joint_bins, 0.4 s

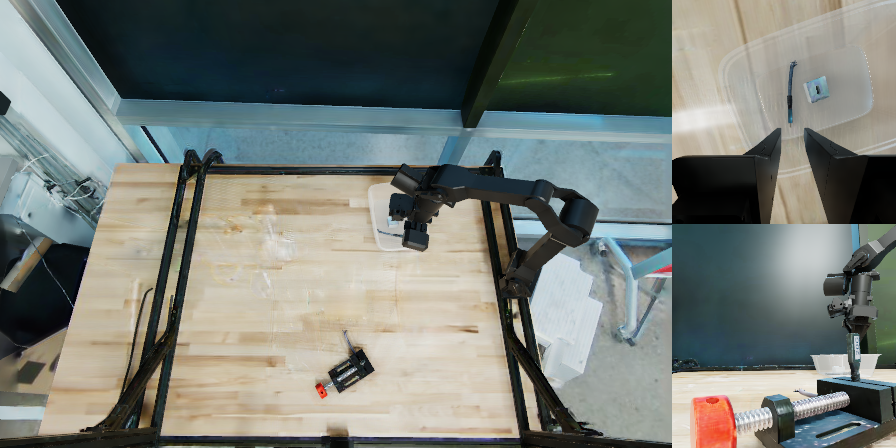R joints -30 93 63 -52 -3 -19, 274 -147 86, 16 -3 -99, -19 -98 0, 21. Camera 473 306 1051, 0 -43 -90, -100 -1 1

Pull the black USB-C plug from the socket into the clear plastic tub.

128 127 129 127 128 128 64
